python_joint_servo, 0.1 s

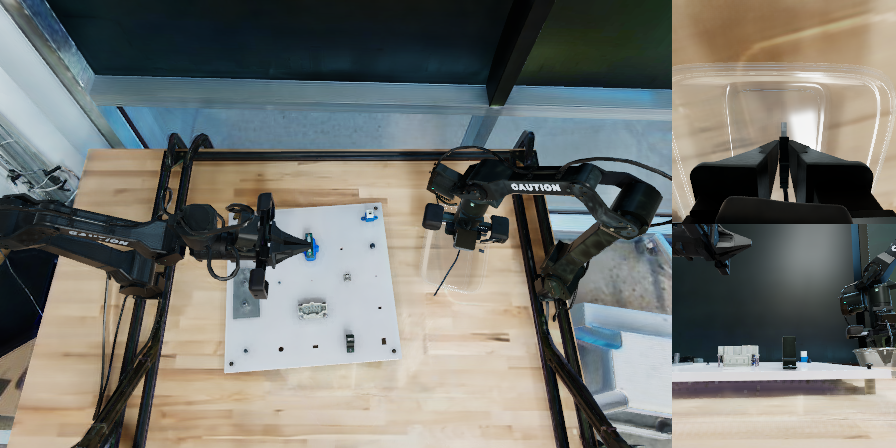R joints -36 89 47 -50 -5 -112, 192 -124 37, 0 10 -99, -97 24 3, 7. Camera 486 304 1036, 0 -42 -91, -100 1 0
arm.servo_j([-0.629, 1.557, 0.816, -0.865, -0.082, -1.954])
arm.gripper.move(0.007)

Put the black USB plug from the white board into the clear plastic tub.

arm.servo_j([-0.629, 1.559, 0.810, -0.857, -0.083, -1.955])
arm.gripper.move(0.000)
